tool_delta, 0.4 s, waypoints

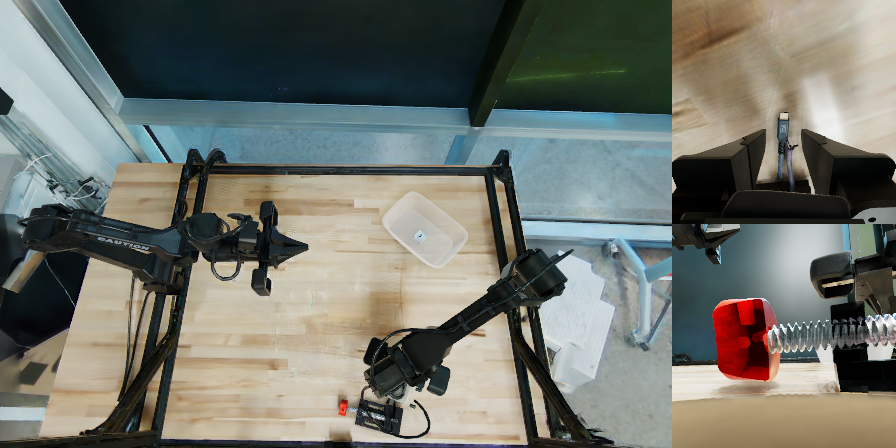R 149 1019 94, -1 100 -7, 92 -2 -39, 31. Camera 1047, -1 90 43, 100 1 0

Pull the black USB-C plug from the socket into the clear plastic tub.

R502500518499500500496
